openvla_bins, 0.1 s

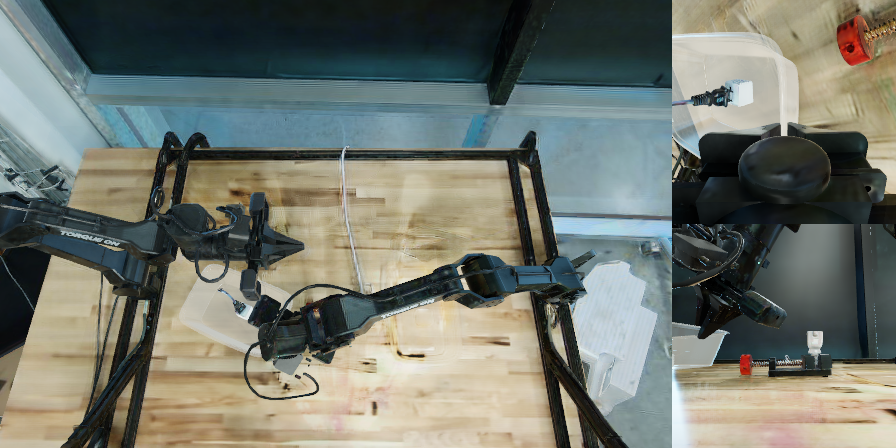R -114 214 926, -51 15 85, 77 53 37, 5. Camera 999, -2 -43 -90

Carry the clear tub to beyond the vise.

127 130 130 128 128 128 0
